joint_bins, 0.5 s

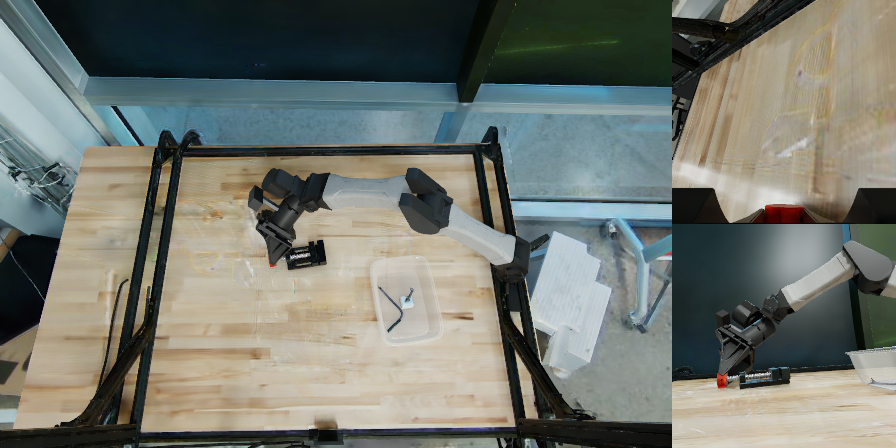R joints -16 152 127 -27 -47 9, 595 -40 26, 62 58 -53, 12 -74 -66, 31. Camera 445 322 1072, -1 -40 -92, -100 1 0

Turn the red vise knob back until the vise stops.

144 100 94 144 189 93 62
